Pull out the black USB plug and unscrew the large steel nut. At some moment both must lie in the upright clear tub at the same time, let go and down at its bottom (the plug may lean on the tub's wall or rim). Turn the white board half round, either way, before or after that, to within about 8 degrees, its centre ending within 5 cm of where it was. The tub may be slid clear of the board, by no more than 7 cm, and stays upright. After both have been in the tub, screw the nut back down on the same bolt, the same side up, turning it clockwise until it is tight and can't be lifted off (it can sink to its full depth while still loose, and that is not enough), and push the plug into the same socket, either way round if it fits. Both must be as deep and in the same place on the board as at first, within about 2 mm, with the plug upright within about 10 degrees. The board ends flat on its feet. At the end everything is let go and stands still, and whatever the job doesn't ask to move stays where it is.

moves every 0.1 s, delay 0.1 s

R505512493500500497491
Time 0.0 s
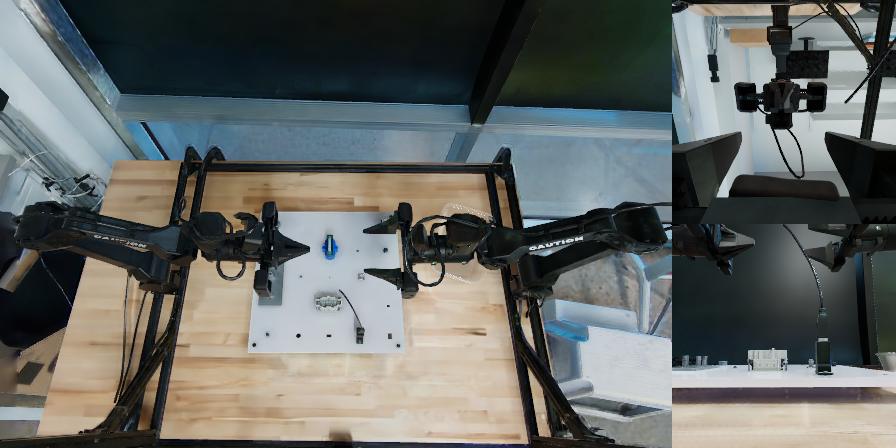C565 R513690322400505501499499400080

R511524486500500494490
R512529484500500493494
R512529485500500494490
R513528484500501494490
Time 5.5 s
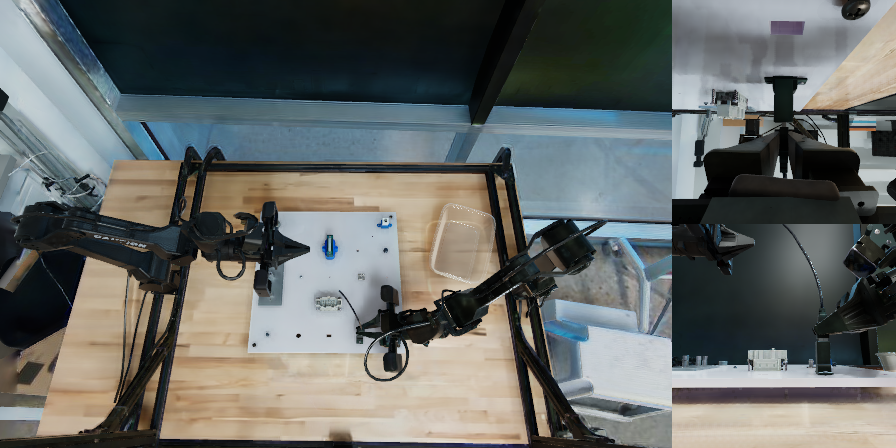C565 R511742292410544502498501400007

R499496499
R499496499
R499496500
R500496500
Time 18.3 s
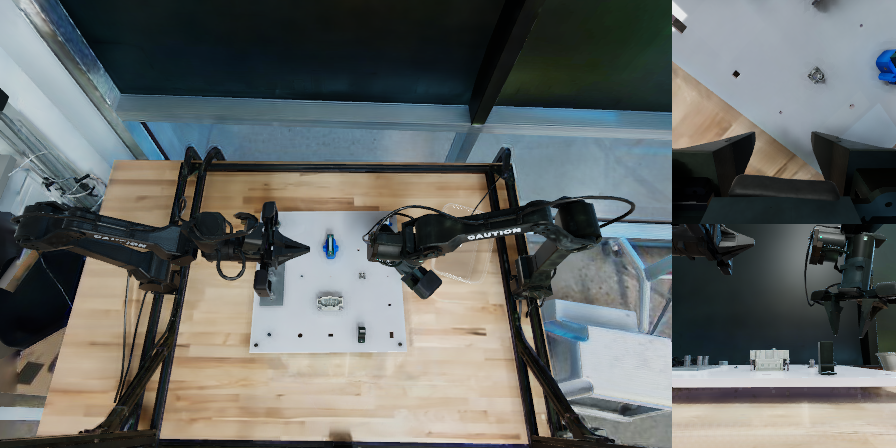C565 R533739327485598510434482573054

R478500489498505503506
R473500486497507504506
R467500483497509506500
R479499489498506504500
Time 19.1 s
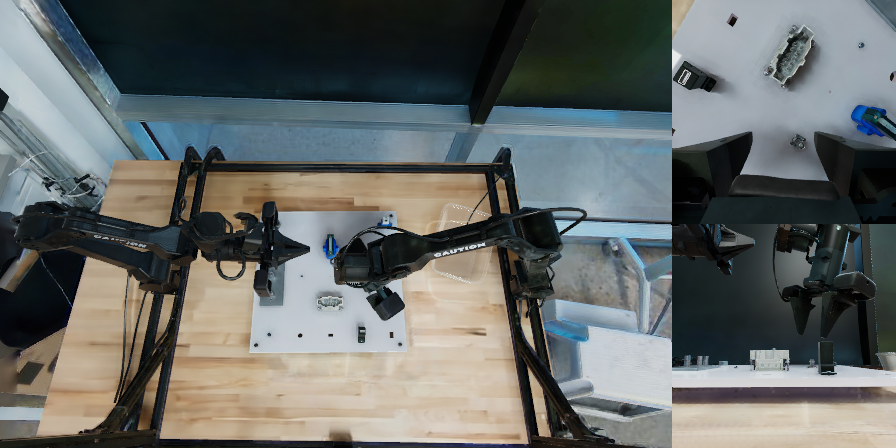C565 R512740317477597508447480582059

R482502490
R483504491
R484504492
R488503493
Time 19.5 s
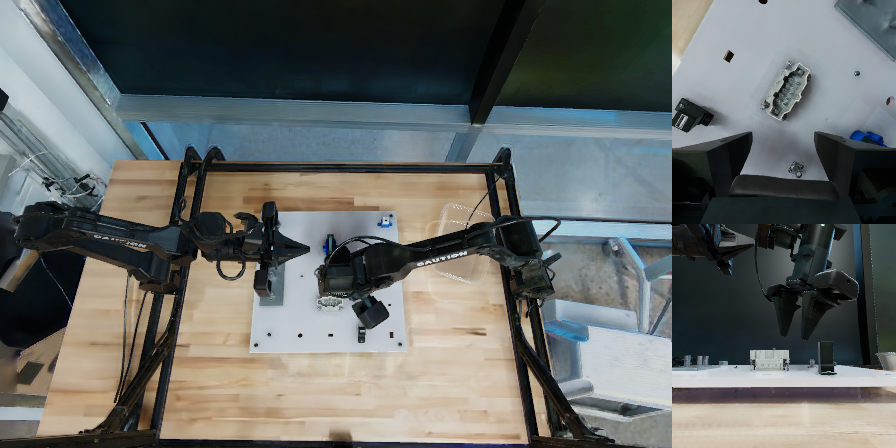C565 R504742314476597508447480583059

R490502495
R492502495
R494502497
R495502498
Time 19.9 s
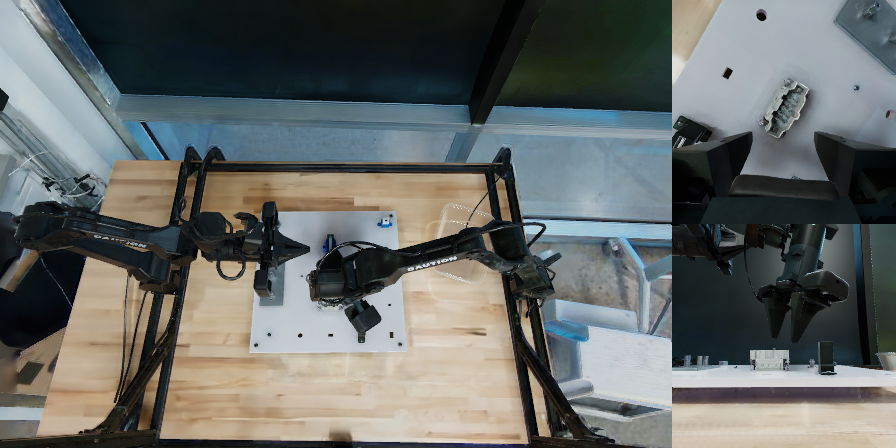C565 R500743312477597508447480583059

R494501497
R494501497
R495501497
R497501499
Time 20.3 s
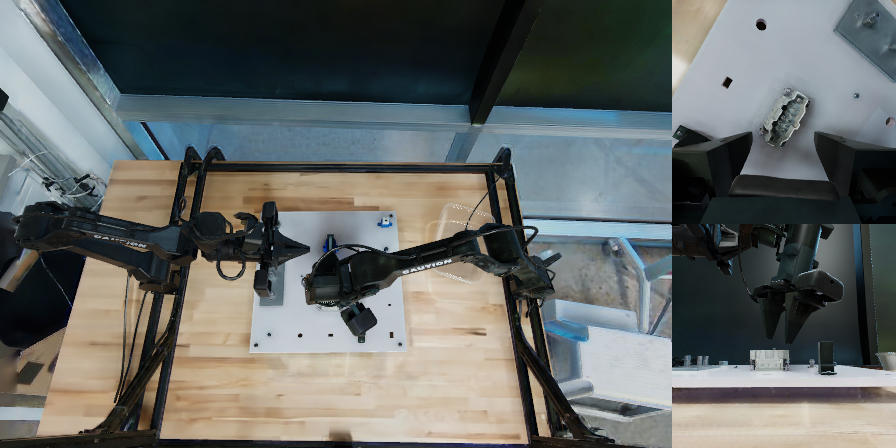C565 R498743310477597509447480583059

hold
hold
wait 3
R497508501
R496514502
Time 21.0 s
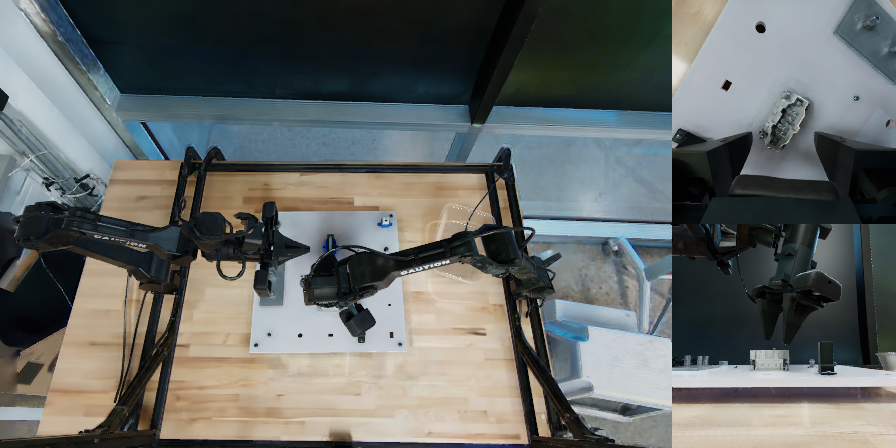C565 R497744310477597509447480583059

R496516502
R497508501
R497507501
R498508500
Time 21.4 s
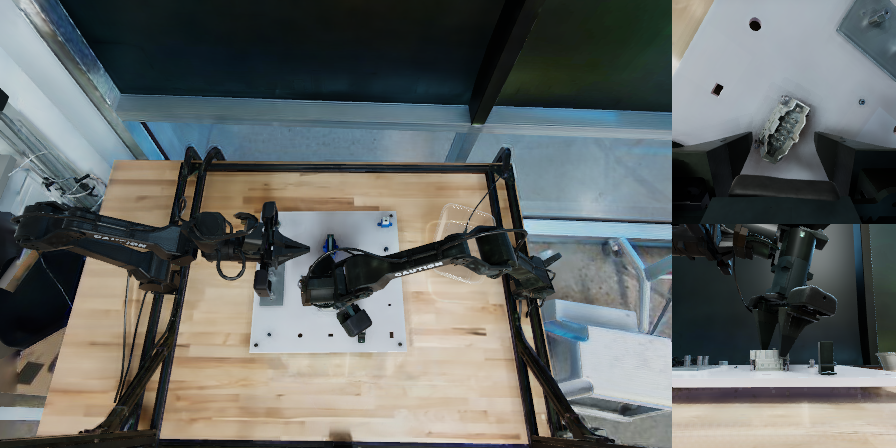C565 R496749311477597509448480583059

R498508501
R498507501
R498506501
R498506500
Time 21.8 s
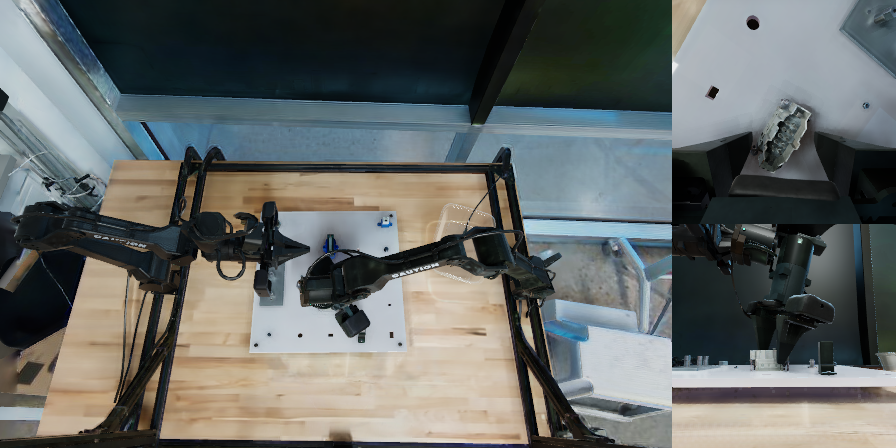C565 R495751311477597509448480583059

R498507500
R498504500
R499502500500501500460
R500500500500501500460
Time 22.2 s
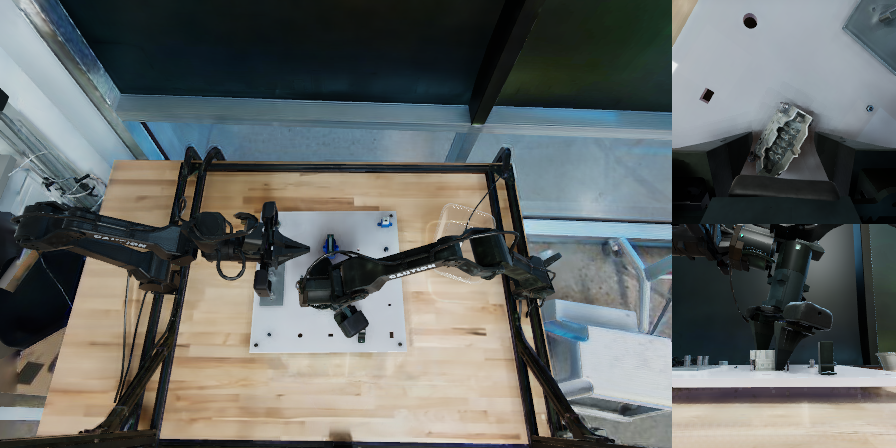C565 R494753311477597509448480583053

R500499500499500501460
R499500501500500501460
R500500501500500500460
R499499501500500500460
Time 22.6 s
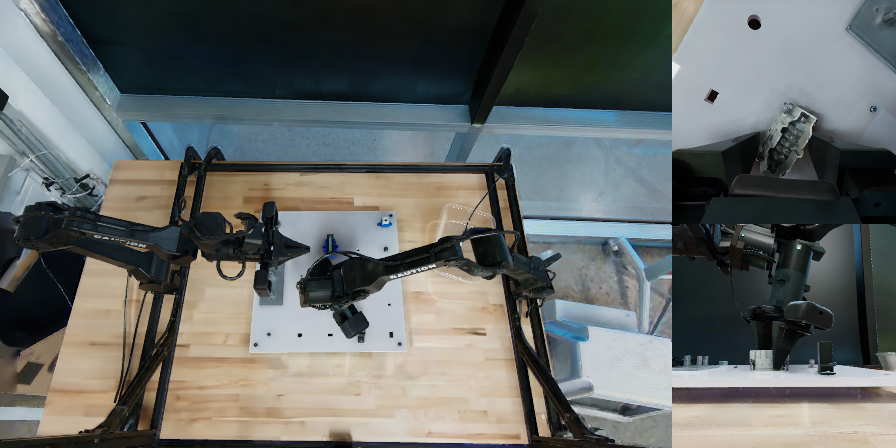C565 R495754311477597508448481583044

hold
hold
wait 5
R505498500501492500490
R511498499501485500490
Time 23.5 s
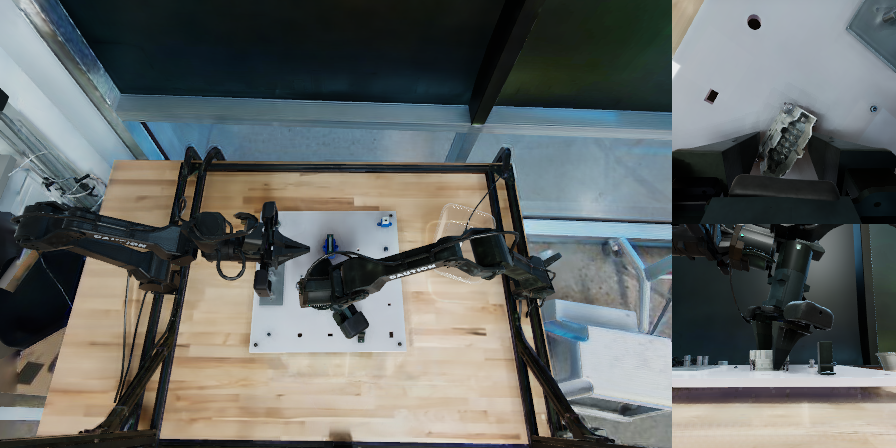C565 R495754311477597507447481583044

R514498499501480500490
R515498498501479500490
R513498498500479500490
R513498499500479501490
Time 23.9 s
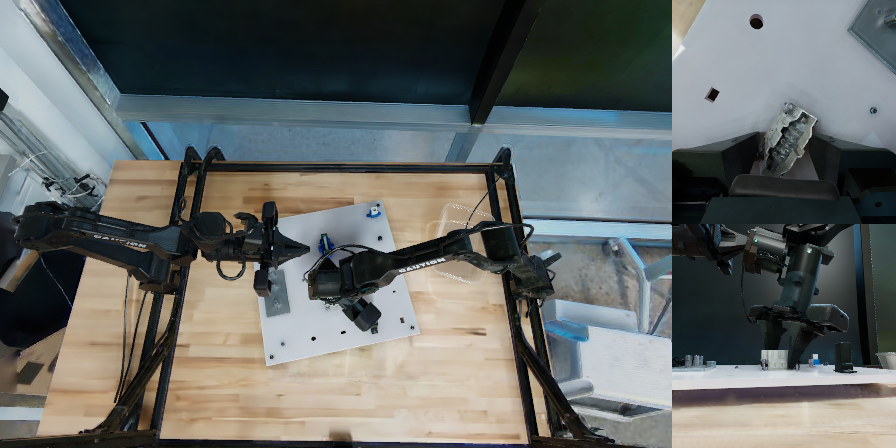C565 R500753312476597502429481568045

R512497500500480501490
R511497501501480501490
R510497503501480500490
R510497503501480500490
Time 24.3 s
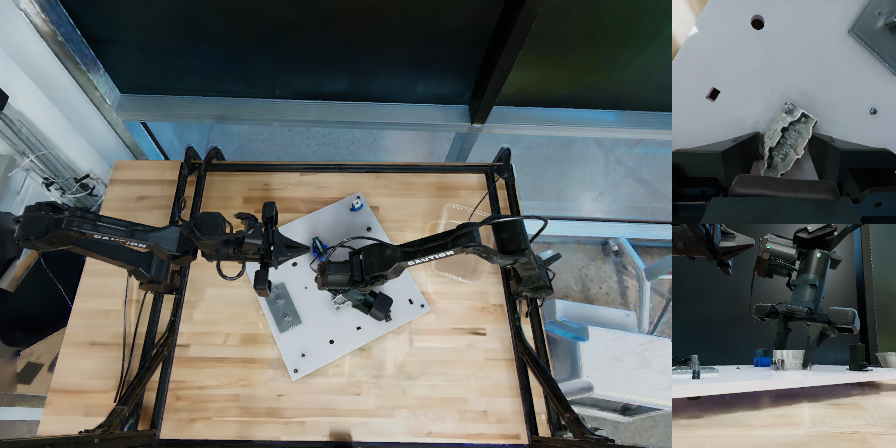C565 R505753313477597495414482547045

R509496504500480501490
R509496504500480501490
R507496505500482501490
R504496504501485501490
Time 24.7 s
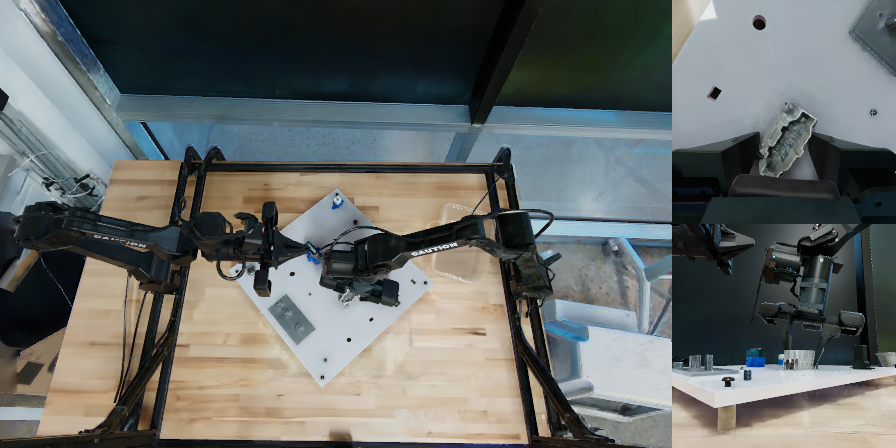C565 R509753315480597489404482523045

R503496504501487501490
R501496501500492501490
R500496501500493501490
R501496502500492501490
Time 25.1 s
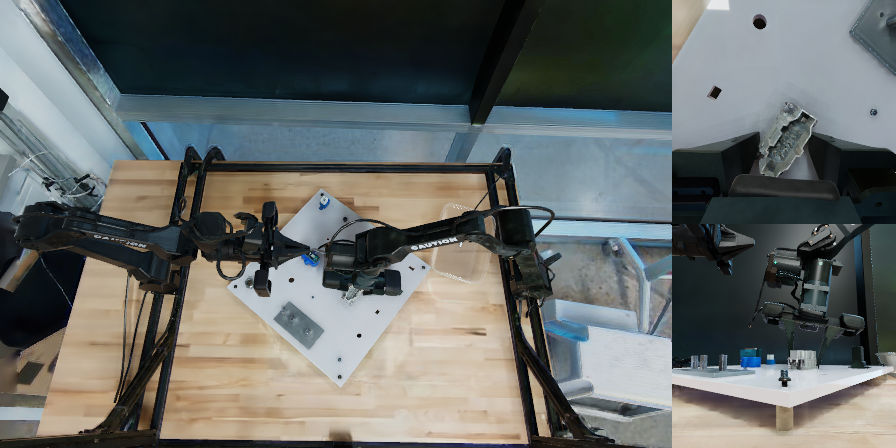C565 R511753318482597487402483508045

R500495503500490501490
R500495503500490502490
R499495501499494502514
R499495498499497501511
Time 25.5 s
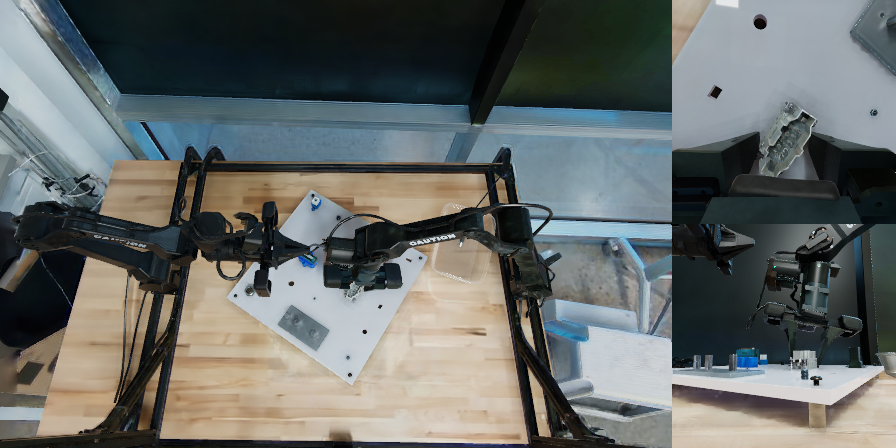C565 R511753319484597485401483497045

R498495498500499501510
R501500498
R501501499
R501501498
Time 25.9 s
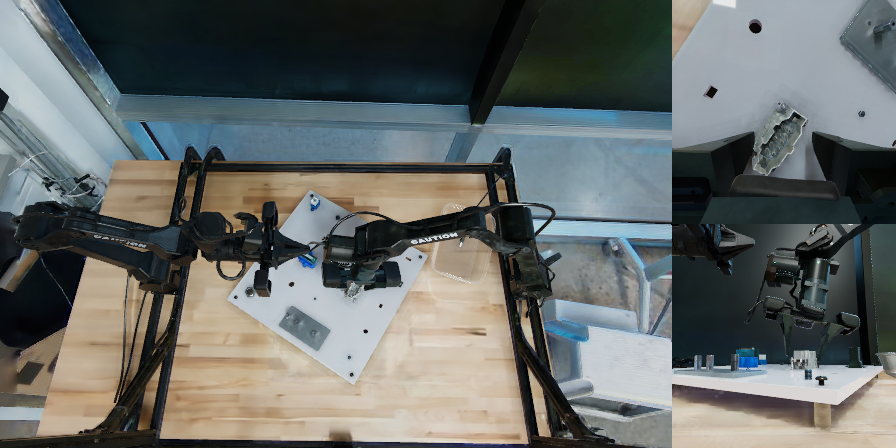C565 R510751319481597484402480495055

R501500498
hold
hold
R502501499
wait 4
R500502501507502497500
R501506502514504494500
R501507503518505493500
R501507504518505492500
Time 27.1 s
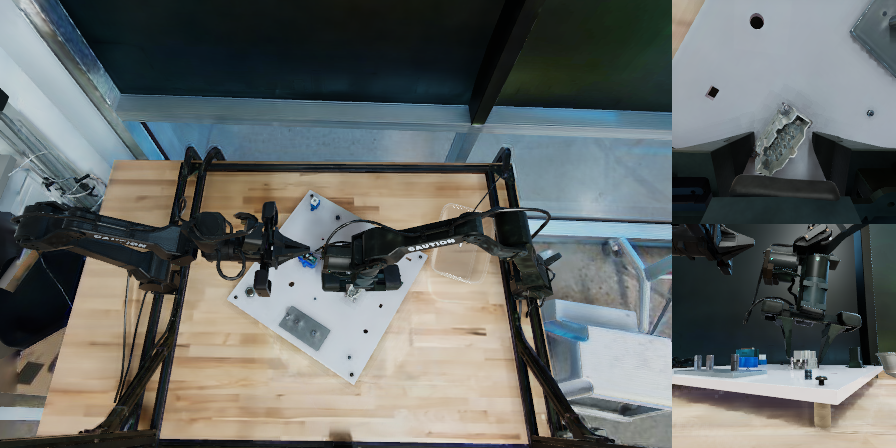C565 R511752319487599496401487496055

R501506504519504492500
R501505504519504493500
R500504502511503496500
R499502501504502499500
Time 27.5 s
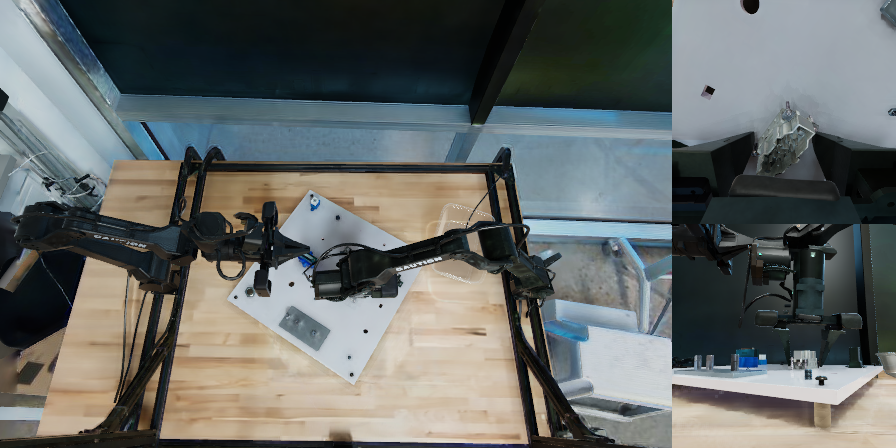C565 R511754321498598521400498499055

R499500500499500500460
R500500501500500500460
R499500500500500500460
R499500500500500500460
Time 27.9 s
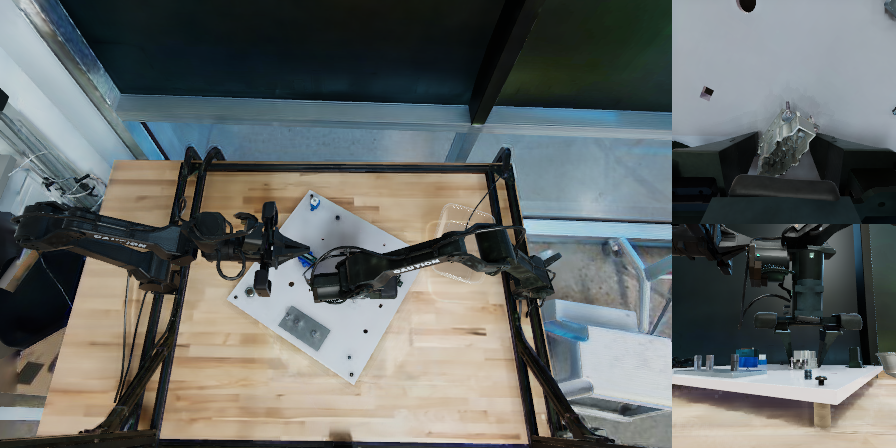C565 R511755321499598522400499500048

R499499500500500500460
R502498504500491500490
R504497508500483500490
R505497510501479500490
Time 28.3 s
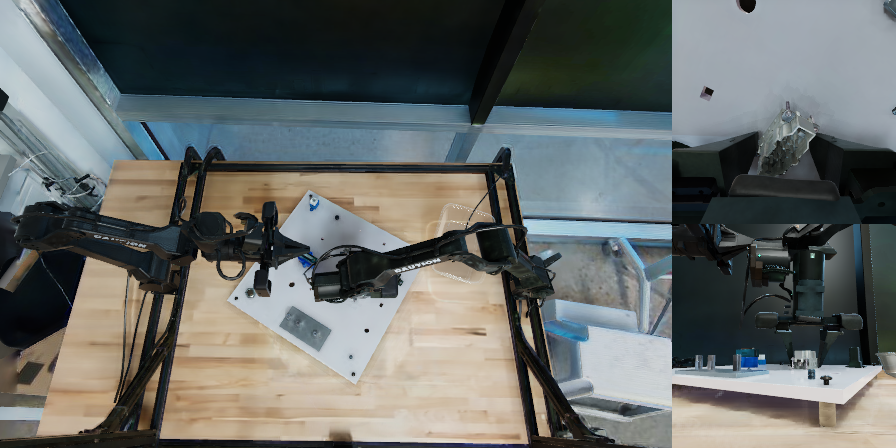C565 R512755322498598521400499496047

R503497510502478501490
R503498510501479500490
R502498510501479500490
R500497510501480501490
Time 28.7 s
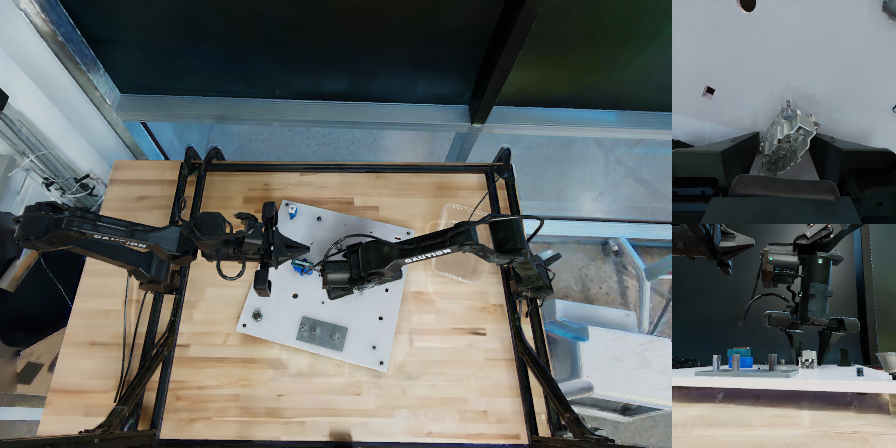C565 R514754327492598520405499468046

R500497510501479500490
R498497510500479500490
R498498510501479500490
R497498510501480501490
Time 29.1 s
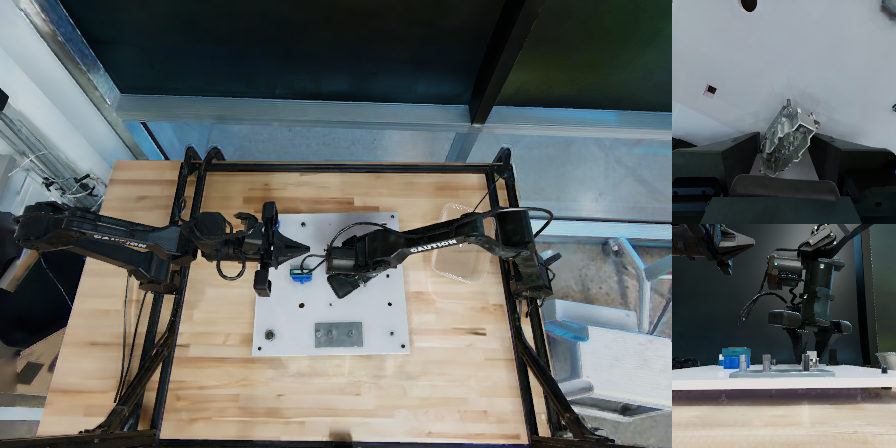C565 R514754331487598517417499444045

R495497509501480501490
R494497509501479500490
R493496509501479500490
R491496509501479501490
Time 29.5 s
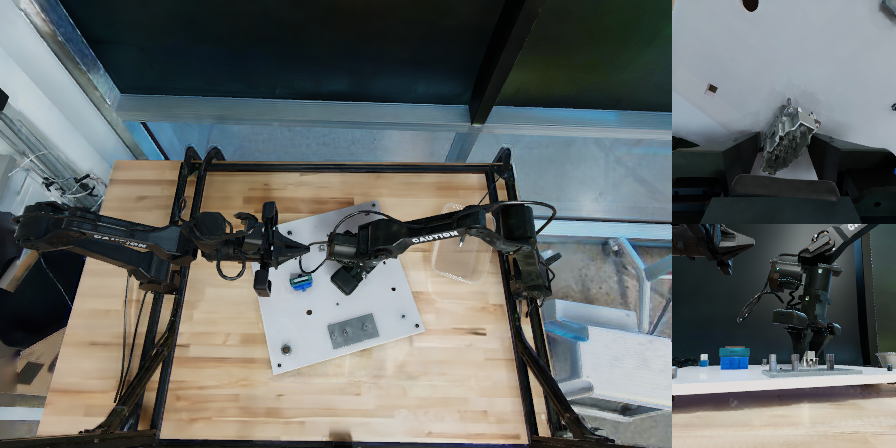C565 R513753335483598513435499424044

R491496509501480501490
R490496508500480501490
R489497507500480501490
R489497507501480501490
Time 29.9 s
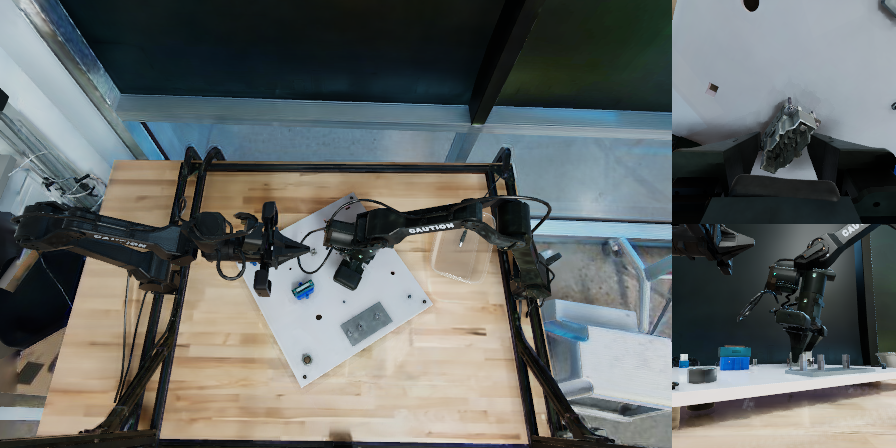C565 R510753340481598508457499410043

R488496507501480501490
R488496506501479500490
R488496505501479500490
R488496504501480501490
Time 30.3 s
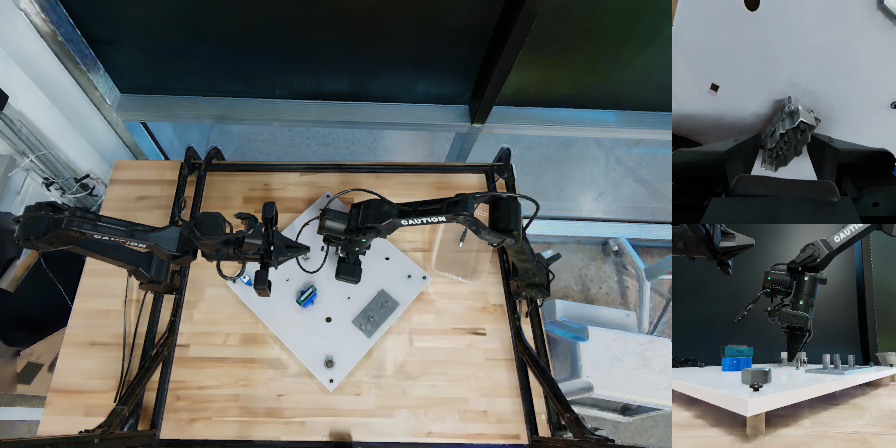C565 R506753343480598502483499402043

R488495504500480501490
R488496503500479501490
R488496504501479501490
R487496502501480501490
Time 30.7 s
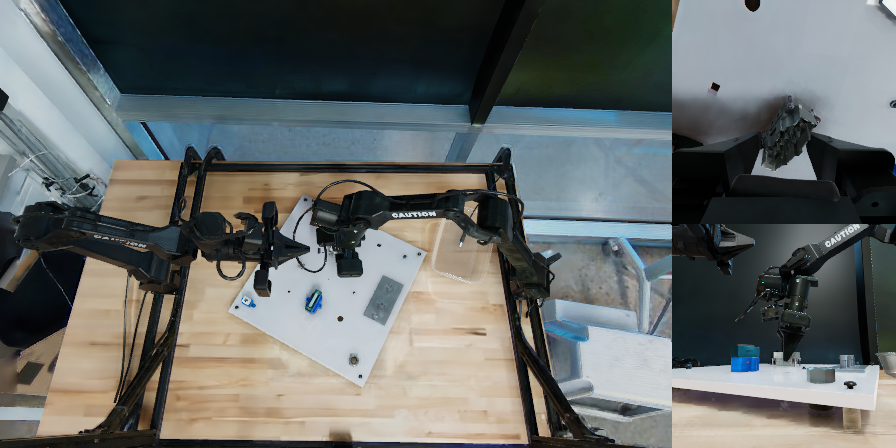C565 R502752345480598497510499400042

R487495500500480501490
R491495499500487502490
R493496499500489501490
R492495498500488501490
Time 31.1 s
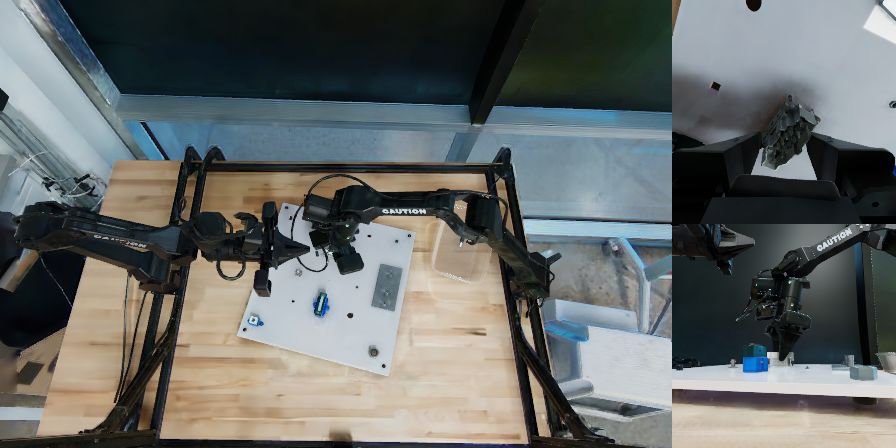C565 R499752346482598492531498405042

R491495499500487502490
R492496498500488502490
R492495498500489501490
R492495498500488501490
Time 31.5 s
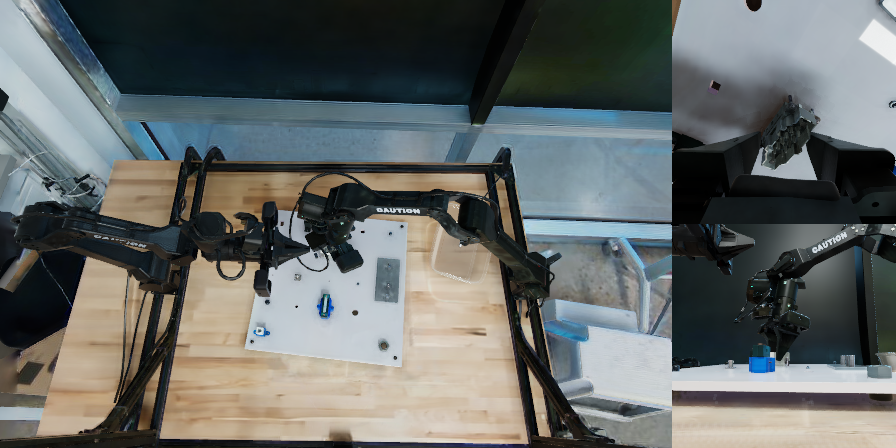C565 R496752346483598489545498411043

R493495497500490501490
R496496498500495501514
R497496498500498501514
R498496499499499501512
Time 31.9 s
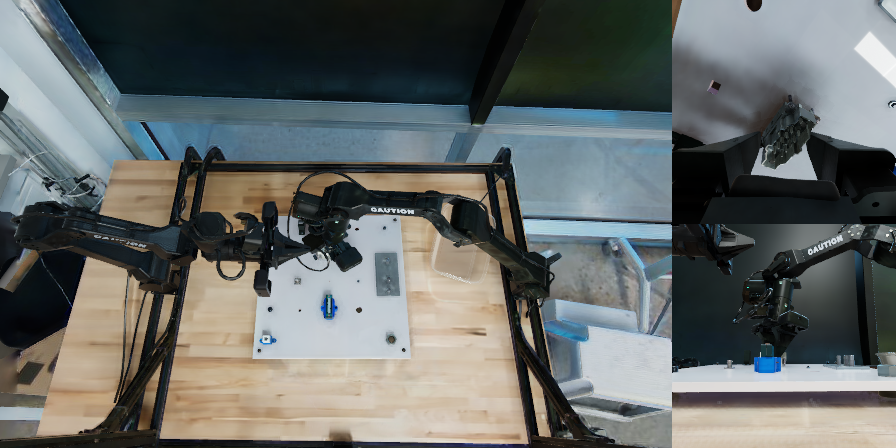C565 R494751345484598487554498416048

R499498499
hold
hold
hold
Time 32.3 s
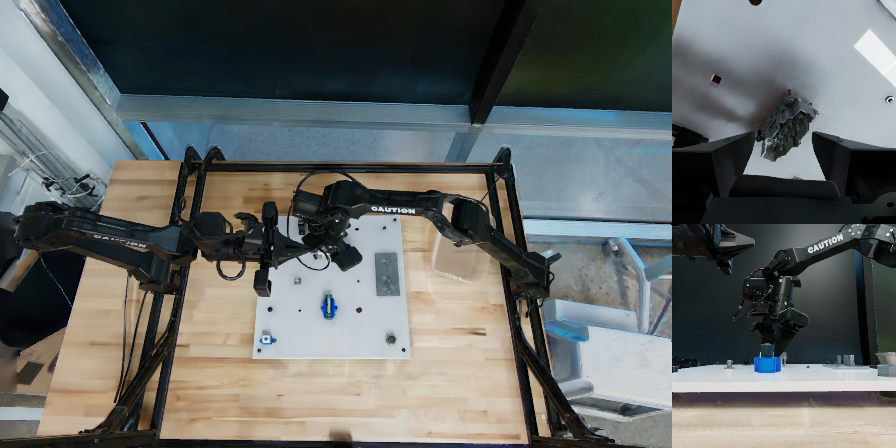C565 R494751345483598486555498416055

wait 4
R507485499500502500500
R512470499500504500500
R515476496499511500500
R514490493498518499500
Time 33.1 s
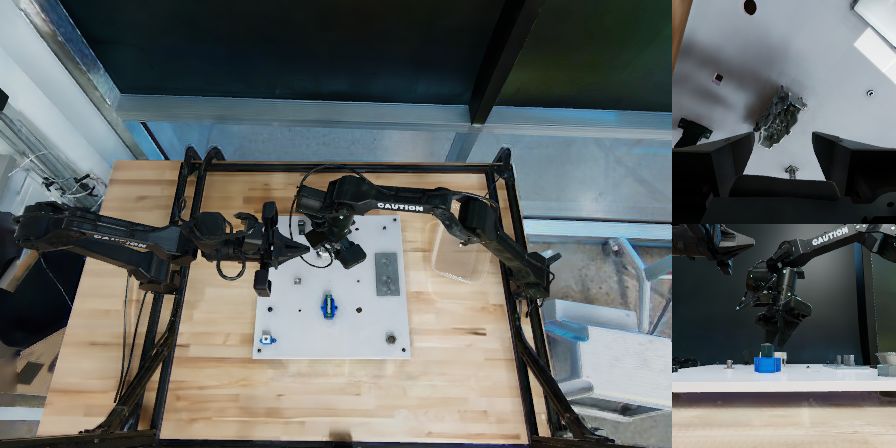C565 R497743344482598487551498414055

R515499490498521499500
R516499488498520499500
R517499488498520499496
R517500488498520499500
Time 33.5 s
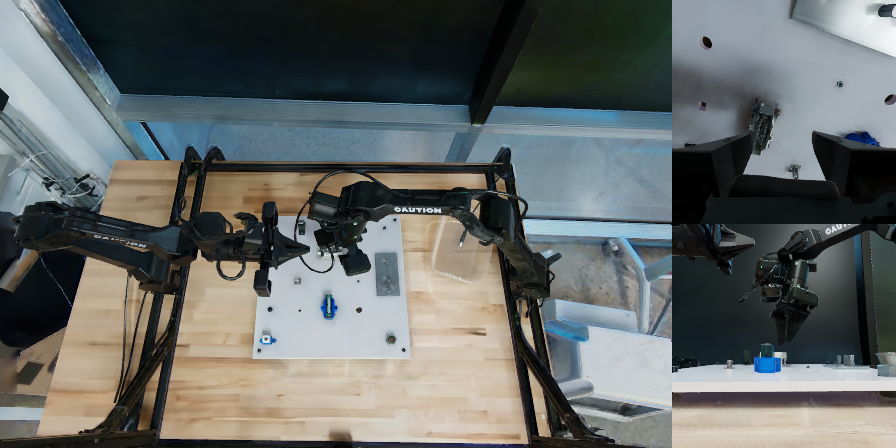C565 R503742340481598490526496404054

R517499488498520499495
R517500488498520498500
R517499488498520499500
R517500488498520499500
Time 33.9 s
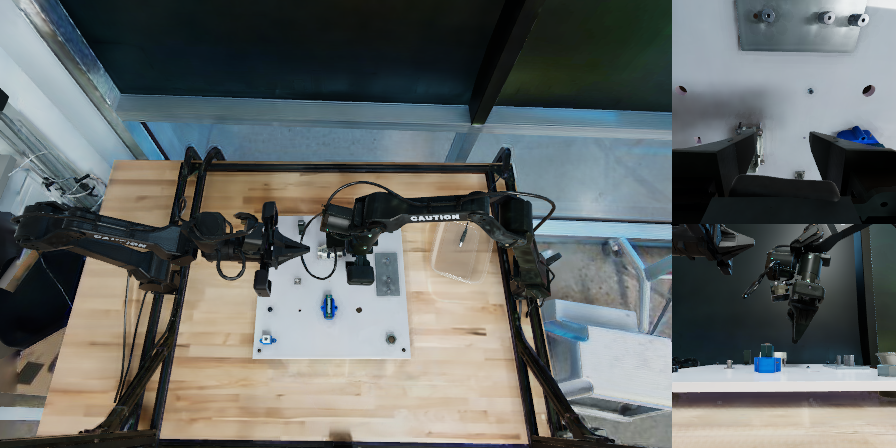C565 R510742335480598494499493400050

R516500487498520499500
R515500487498520499500
R514500486498520499495
R513500485498520499495
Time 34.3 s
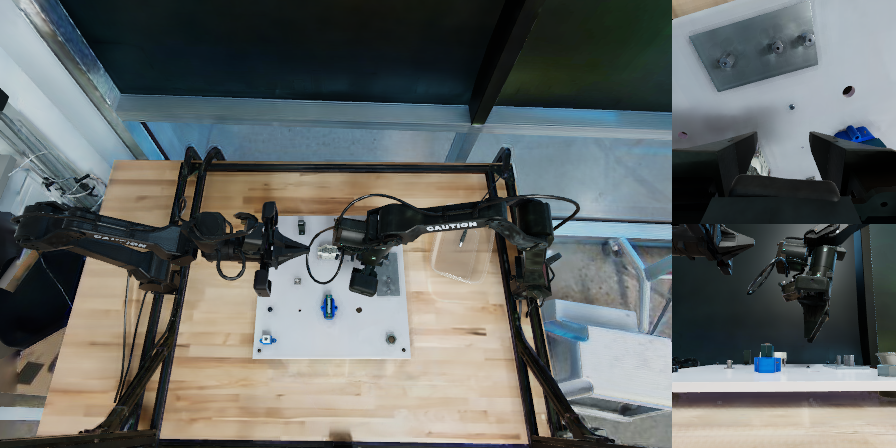C565 R516741329480598498472492404049

R512500485498520499500
R512500485498520498500
R511501486498520498500
R509501486498520498500
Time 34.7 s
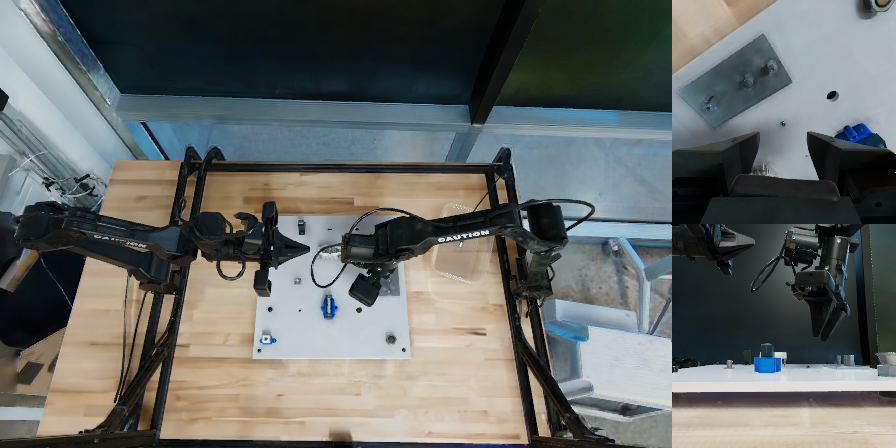C565 R521741323482598501446491416045

R508501486497520498500
R508501486497520498500
R508501485497520498500
R507500485498520498500
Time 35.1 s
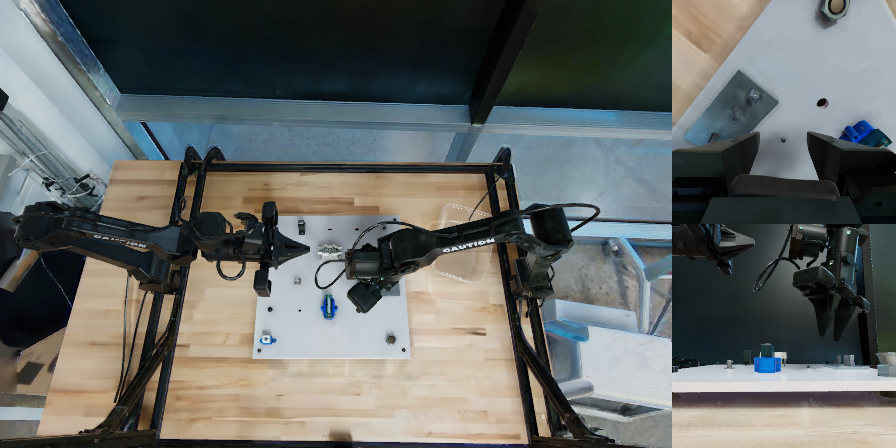C565 R524742317485599503425490434045

R507500485498521498500
R506501484498520498500
R505501484497520498500
R505501484497520498500
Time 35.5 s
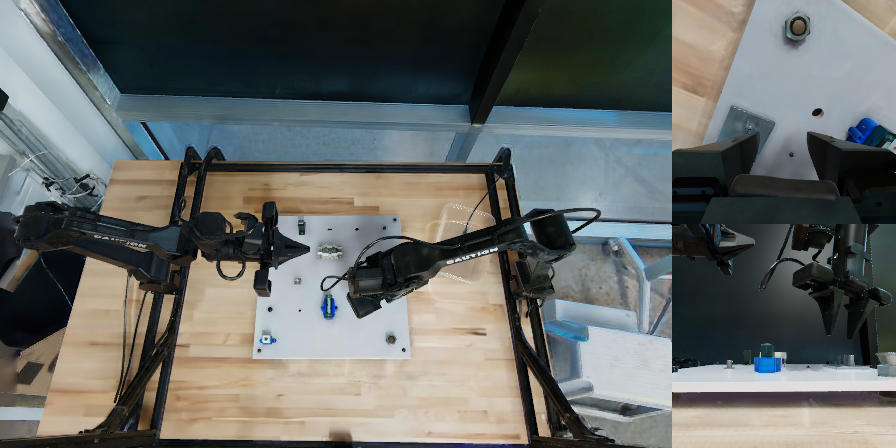C565 R526742311488599505410491458045

R505501484497520498500
R505501483497520498500
R505501483498520498500
R505501483497520498500
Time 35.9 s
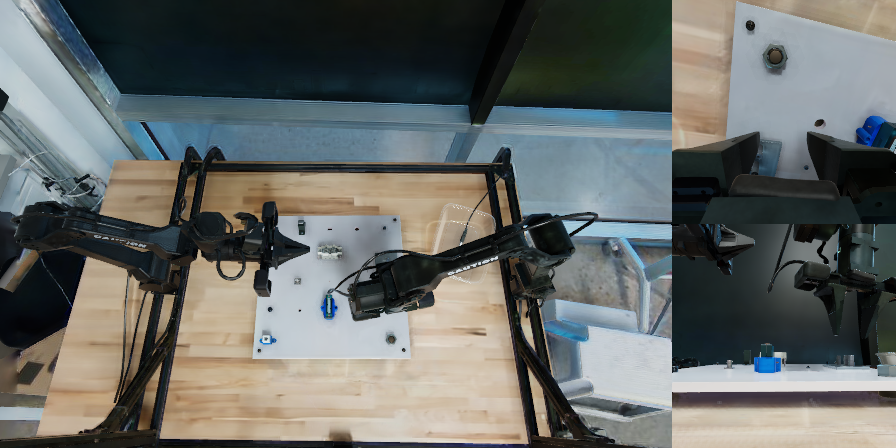C565 R528742304492600504402493484045

R505501483497520498500
R505501483497520498500
R505501484498520498495
R505501483497520497495
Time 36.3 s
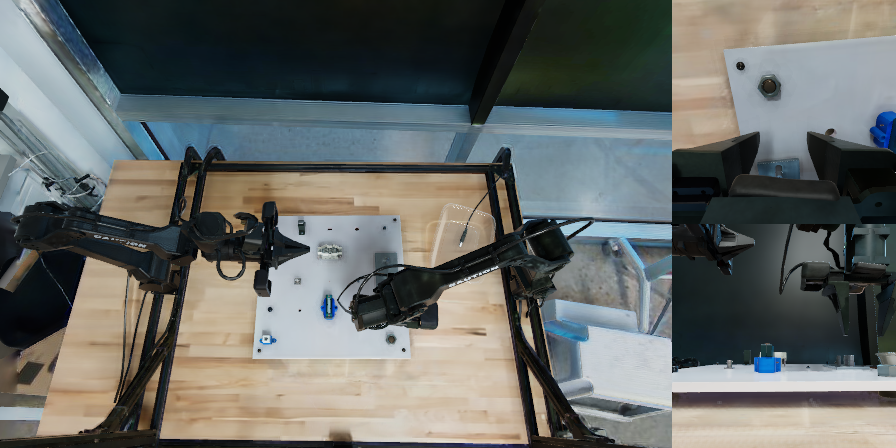C565 R530743298495600503401495512044

R505501483497520497500
R504501485497519498500
R503501490499512499500
R502504495499507500500
